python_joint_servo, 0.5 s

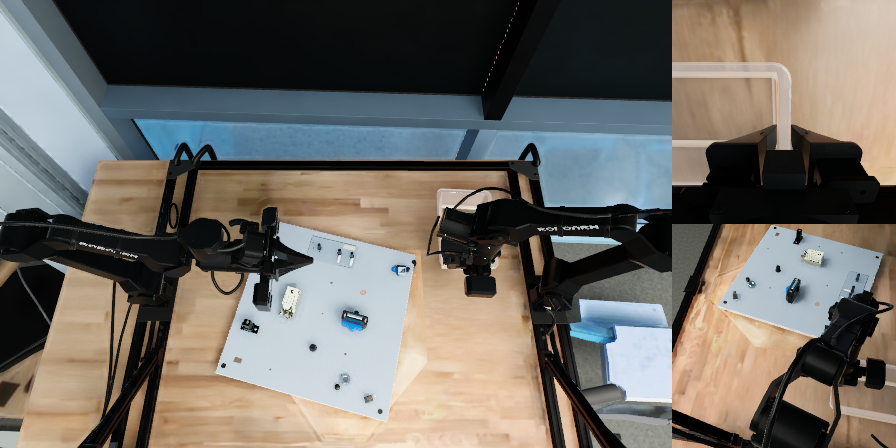R joints -19 75 42 -57 1 -16, 176 -63 59, 0 -1 -100, 4 100 -2, 13. Camera 470 309 1046, 2 -43 -90, -100 -2 -1
arm.servo_j([-0.324, 1.304, 0.734, -1.002, 0.021, -0.284])
arm.gripper.move(0.013)

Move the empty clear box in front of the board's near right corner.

arm.servo_j([-0.322, 1.303, 0.726, -0.999, 0.016, -0.281])
arm.gripper.move(0.032)
